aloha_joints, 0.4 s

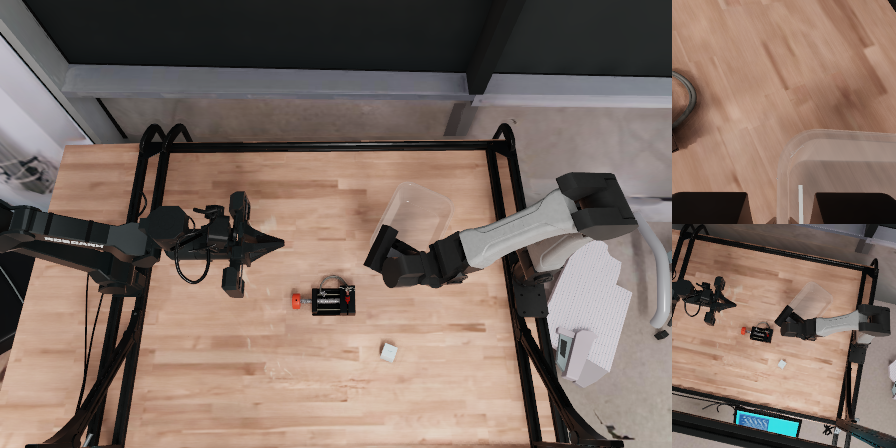R joints 10 89 45 -20 32 25, 303 -23 49, 45 -46 -77, -44 -86 26, 7. Camera 450 315 1068, -1 -40 -92, -100 1 0
[0.172, 1.561, 0.779, -0.349, 0.558, 0.433, 0.10]

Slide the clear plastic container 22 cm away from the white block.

[-0.105, 1.503, 0.761, -0.254, 0.427, 0.169, 0.00]
